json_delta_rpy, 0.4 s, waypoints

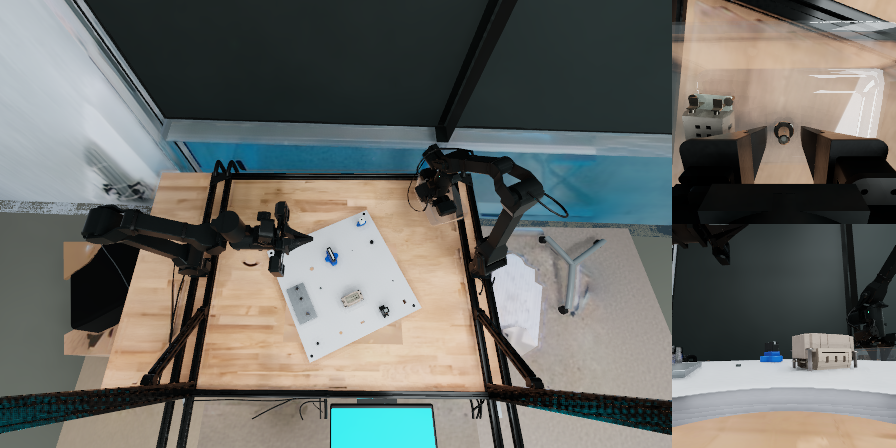R 119 -265 18, -1 1 -100, -30 95 1, 30. Camera 466 308 1040, 1 -42 -91, -100 -2 0

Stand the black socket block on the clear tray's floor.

{"arm": {"position": {"x": 0.1, "y": -0.1, "z": 6.1}, "rotation": {"roll": -0.2, "pitch": -0.1, "yaw": 0.0}, "grip": 0.40}}
